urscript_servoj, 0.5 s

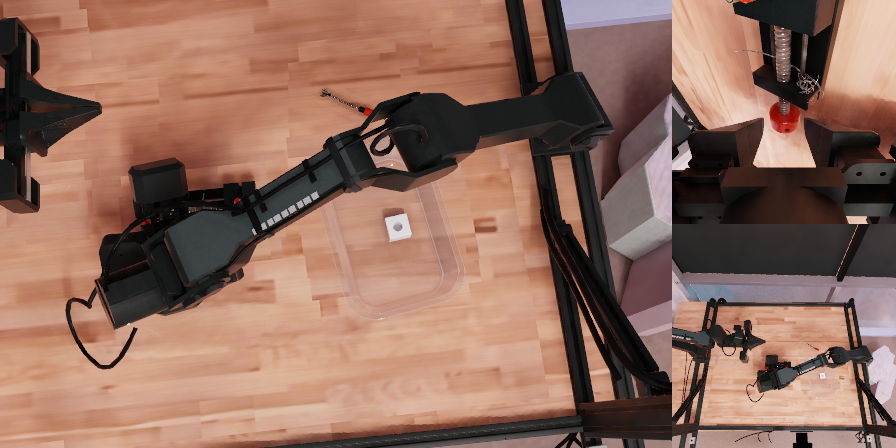R joints 19 143 117 -49 40 7, 533 62 31, 39 -55 -74, 2 81 -59, 42. Camera 336 342 1095, -3 -23 -97, -99 11 0
servoj([0.3265, 2.4898, 2.0349, -0.8613, 0.7032, 0.1208])
rq_move(122)

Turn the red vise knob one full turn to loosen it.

servoj([0.3225, 2.4858, 2.0207, -0.8494, 0.6936, 0.1150])
rq_move(187)
